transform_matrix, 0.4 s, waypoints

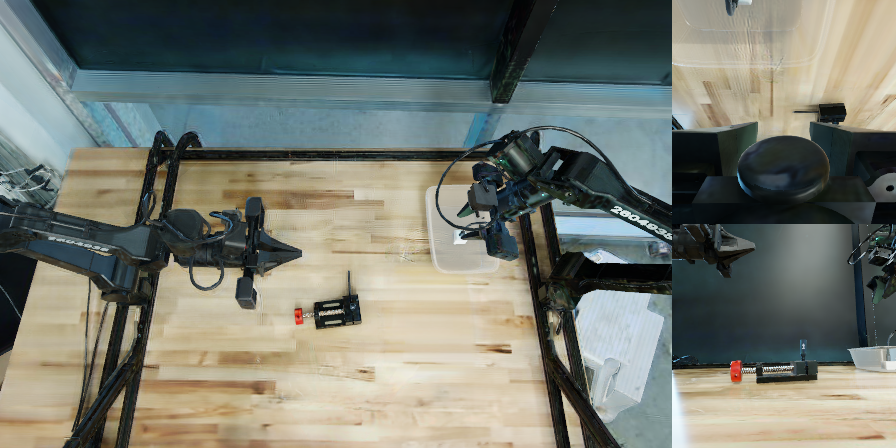R 222 -93 188, 56 4 -83, -5 100 2, 45. Camera 458 297 1027, 2 -42 -91, -100 -2 -1
matrix: -0.825 -0.049 0.562 0.222 -0.029 0.999 0.044 -0.093 -0.564 0.020 -0.826 0.188; gripper: 0.045

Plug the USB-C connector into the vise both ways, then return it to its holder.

matrix: -0.984 -0.088 0.152 0.177 -0.086 0.996 0.019 -0.139 -0.153 0.005 -0.988 0.117
